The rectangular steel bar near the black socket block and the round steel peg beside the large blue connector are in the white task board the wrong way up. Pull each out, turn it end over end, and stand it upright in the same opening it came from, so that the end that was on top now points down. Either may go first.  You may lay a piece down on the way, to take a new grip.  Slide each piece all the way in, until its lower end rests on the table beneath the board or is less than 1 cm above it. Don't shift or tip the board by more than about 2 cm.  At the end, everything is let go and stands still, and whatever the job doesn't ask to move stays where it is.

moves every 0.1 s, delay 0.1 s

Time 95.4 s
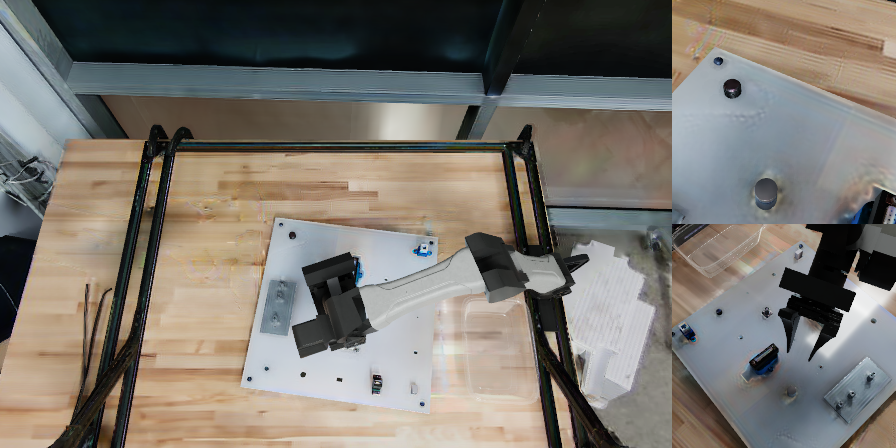C566 R498742322477559577594494533037

R500468487496496505500
R500470488497496504500
R498471491498497505500
R496470494498498507500
R495469495499498508500
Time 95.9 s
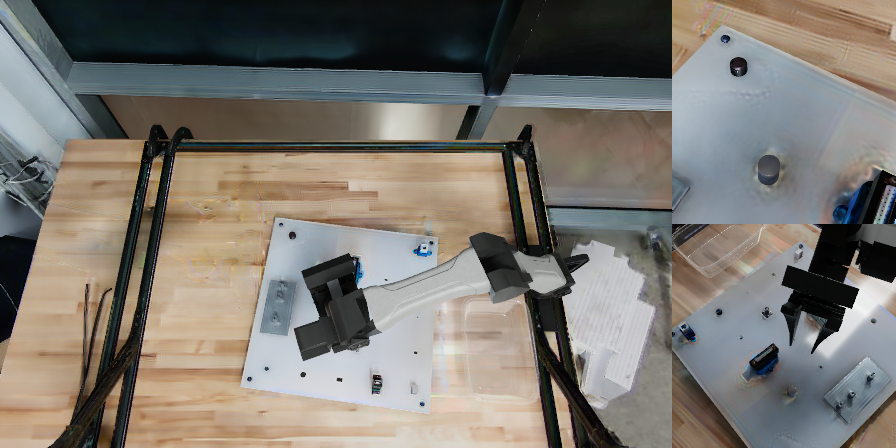C566 R499741319476564574593493536037

R495469496500499508500
R495469497500499508500
R495471497500499508500
R494477499500499506500
R495486501501500504500
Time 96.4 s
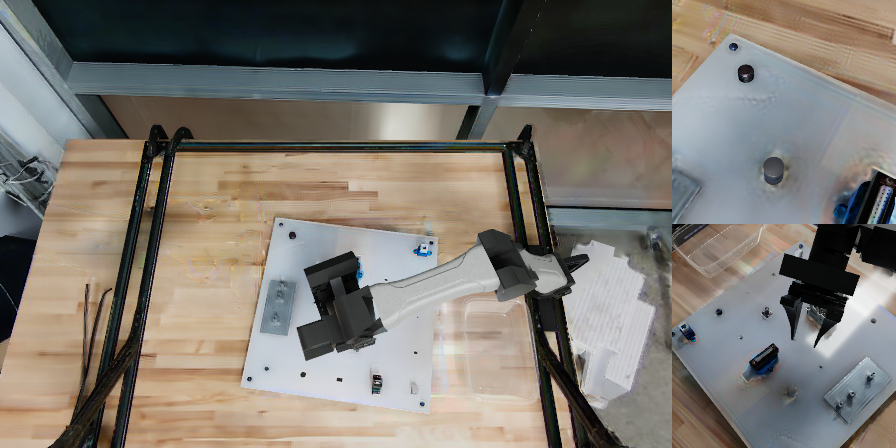C566 R499736318473564572593498537037

R497495502
R500502502
R500503501
R500503500
R500503500
